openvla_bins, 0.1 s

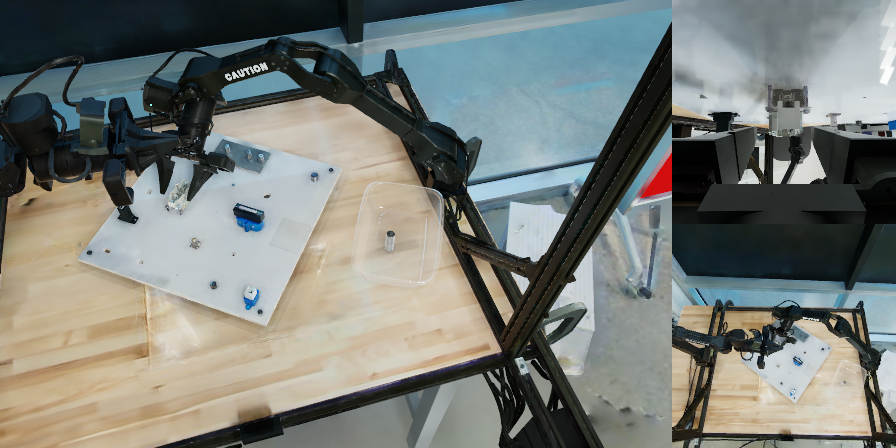R -308 -62 1075, -24 97 -5, 96 23 -18, 52. Camera 892, 0 -59 -80

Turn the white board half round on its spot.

133 125 124 126 137 139 165
